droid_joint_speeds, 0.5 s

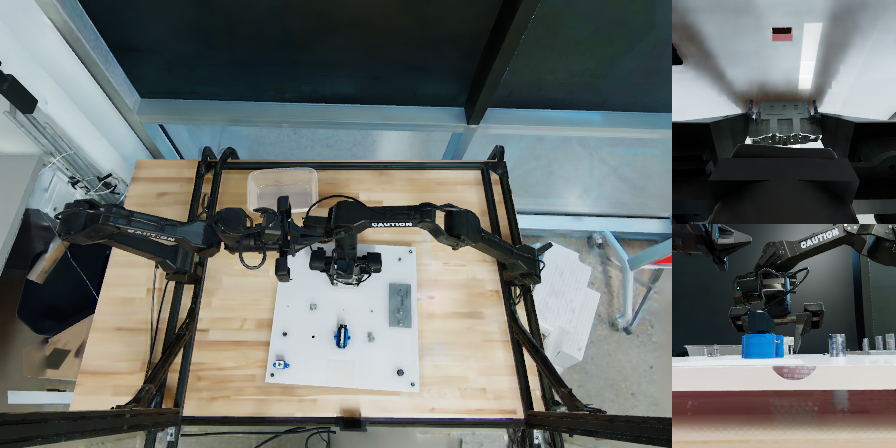R joints -8 145 126 -76 -31 -95, 477 20 42, 1 51 -86, -100 6 3, 63. Camera 500 314 1046, 0 -42 -91, -100 1 0

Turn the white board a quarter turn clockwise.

[-0.08, -0.49, -0.86, 0.64, 0.02, 0.58, 0.72]
